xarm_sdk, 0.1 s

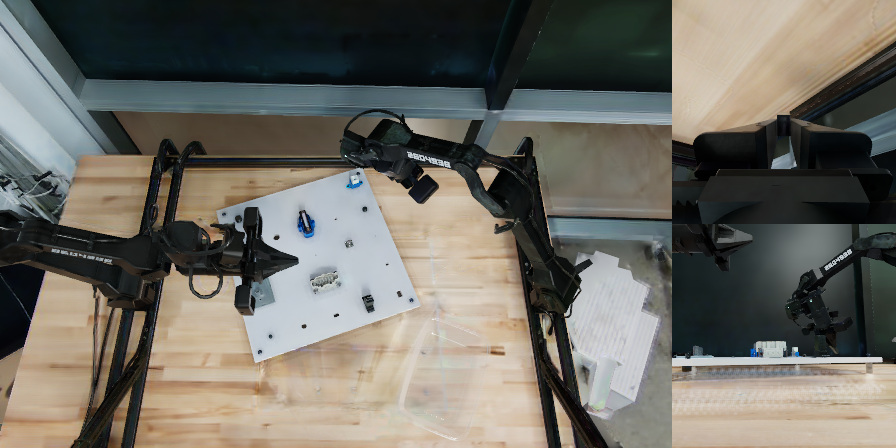R 290 -301 72, -43 -35 -83, 64 -77 0, 10. Camera 451 293 1053, 2 -42 -91, -100 -1 -1
arm.set_servo_cartesian([290.3, -301.0, 72.3, -180.0, 33.6, 39.5])
arm.set_gripper_position(105)

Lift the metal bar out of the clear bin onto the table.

arm.set_servo_cartesian([289.5, -301.9, 66.3, -180.0, 33.6, 39.4])
arm.set_gripper_position(66)
